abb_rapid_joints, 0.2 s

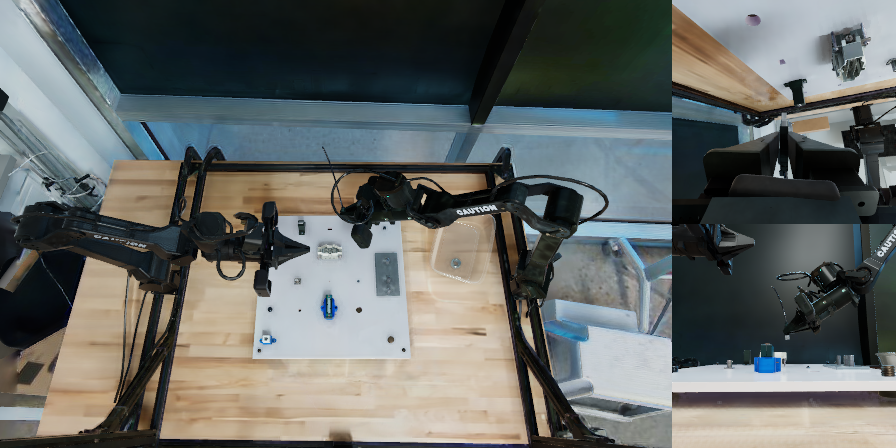R joints -24 102 53 19 -9 3, 457 -169 125, 84 -19 -51, 29 95 13, 7. Camera 476 293 1050, 0 -42 -91, -100 0 0
MoveAbsJ [-23.5,101.7,52.5,19.3,-9.2,2.8], vmax, fine, tool0;
g_MoveTo 7.5;

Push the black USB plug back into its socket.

MoveAbsJ [-23.9,105.6,56.0,21.7,-12.5,-1.2], vmax, fine, tool0;
g_MoveTo 0.0;
